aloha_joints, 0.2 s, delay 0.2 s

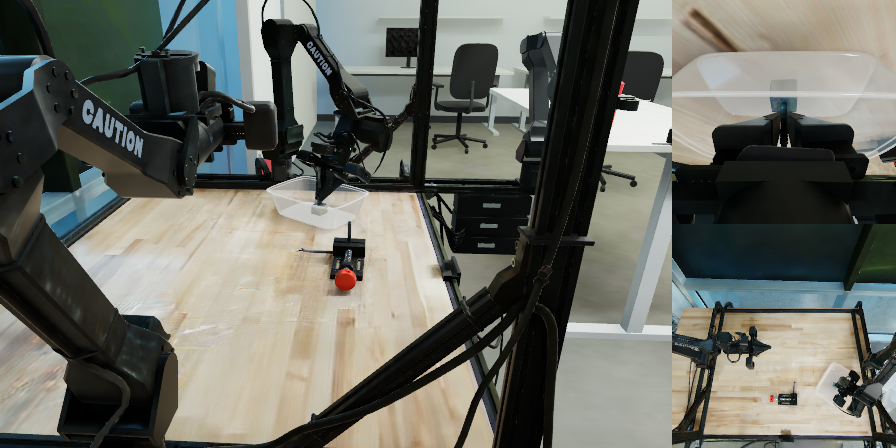R joints 56 89 42 -48 34 94, 197 119 43, 43 -36 -83, 61 79 -3, 6. Camera 1237 191 414, -92 -3 -39, -4 100 0
[0.972, 1.546, 0.738, -0.844, 0.594, 1.643, 0.07]

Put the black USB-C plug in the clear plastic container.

[0.970, 1.552, 0.738, -0.841, 0.592, 1.644, 0.36]
